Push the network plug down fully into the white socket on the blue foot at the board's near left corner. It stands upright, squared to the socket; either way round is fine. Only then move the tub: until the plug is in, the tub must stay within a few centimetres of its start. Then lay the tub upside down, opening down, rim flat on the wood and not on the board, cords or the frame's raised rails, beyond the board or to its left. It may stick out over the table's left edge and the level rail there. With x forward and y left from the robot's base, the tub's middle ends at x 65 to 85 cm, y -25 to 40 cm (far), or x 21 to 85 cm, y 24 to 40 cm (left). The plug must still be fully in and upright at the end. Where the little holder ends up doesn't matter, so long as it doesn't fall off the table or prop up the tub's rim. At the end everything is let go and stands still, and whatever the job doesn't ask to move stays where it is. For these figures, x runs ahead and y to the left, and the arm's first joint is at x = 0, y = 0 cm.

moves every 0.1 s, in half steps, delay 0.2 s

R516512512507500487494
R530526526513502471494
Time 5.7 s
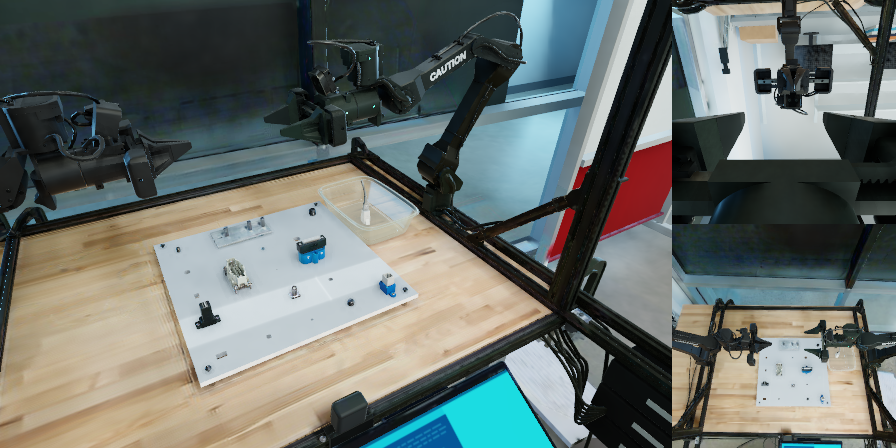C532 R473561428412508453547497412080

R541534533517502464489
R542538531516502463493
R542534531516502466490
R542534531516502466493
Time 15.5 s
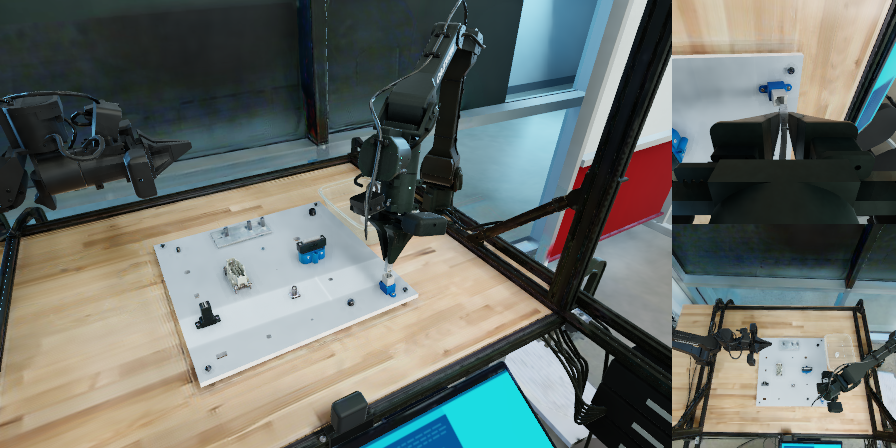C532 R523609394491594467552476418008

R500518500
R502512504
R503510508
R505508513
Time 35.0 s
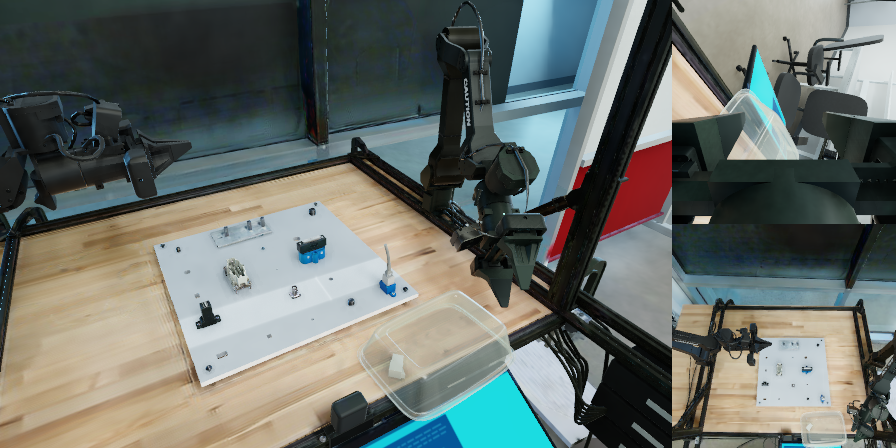C532 R567605373501549413500413451080

hold
hold
hold
hold
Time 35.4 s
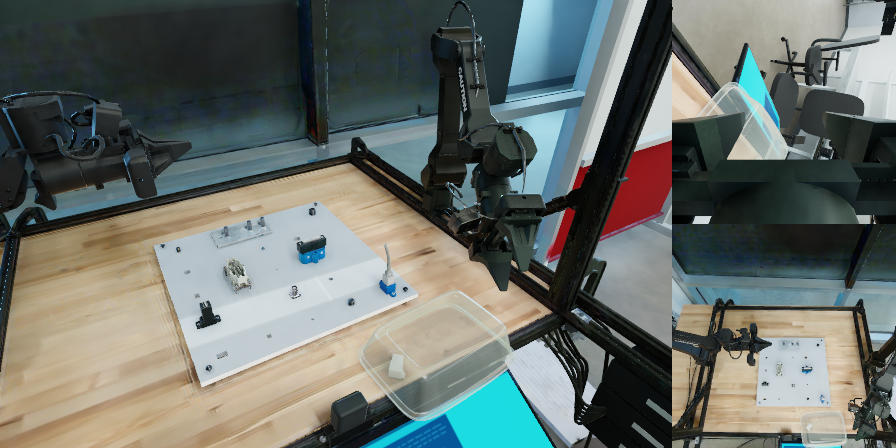C532 R567602374501549413500413451080

hold
hold
hold
hold
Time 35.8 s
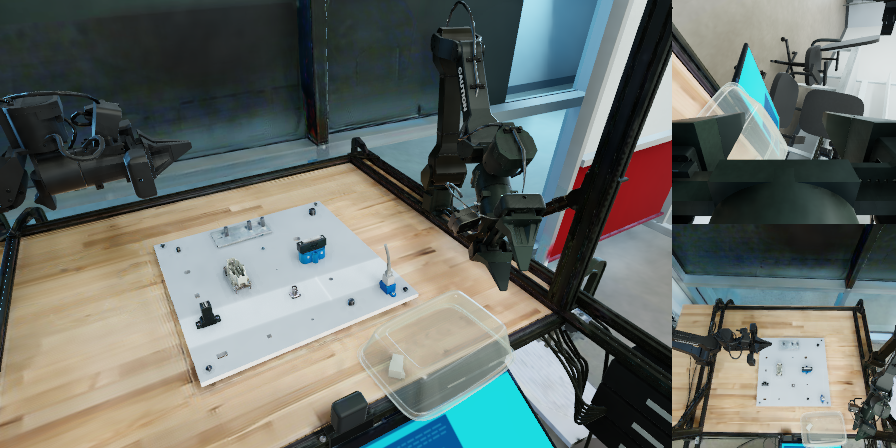C532 R567602374501549413500413451080

hold
hold
hold
hold
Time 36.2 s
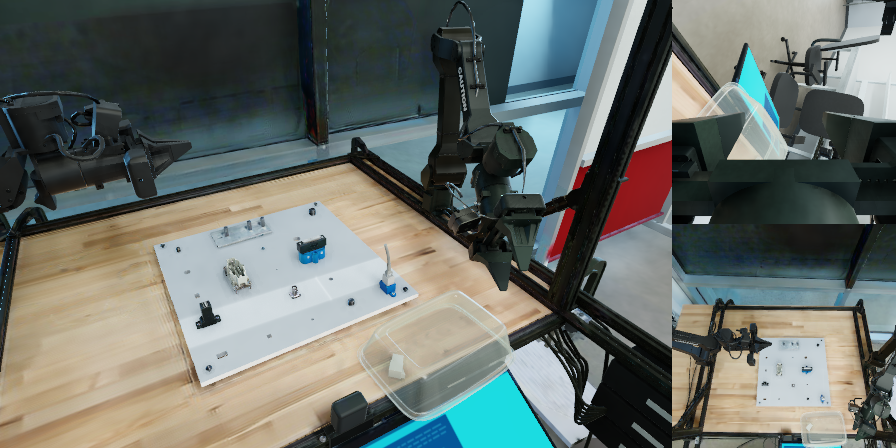C532 R567602374501549413500413451080

hold
hold
hold
hold
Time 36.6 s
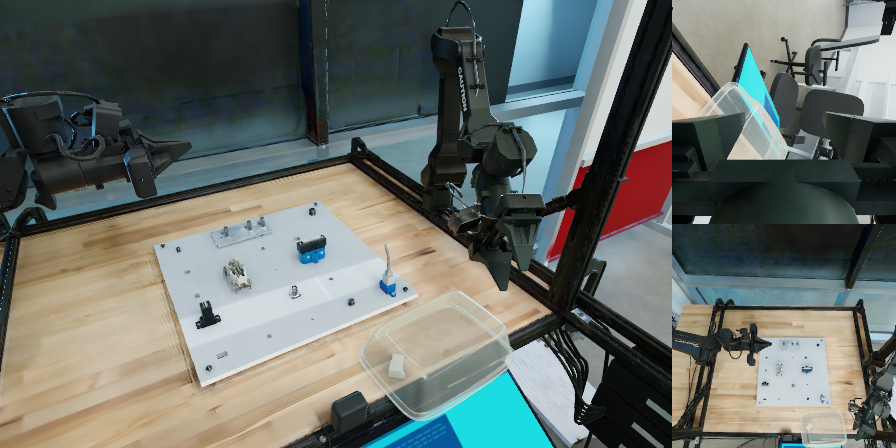C532 R567602374501549413500413451080

done
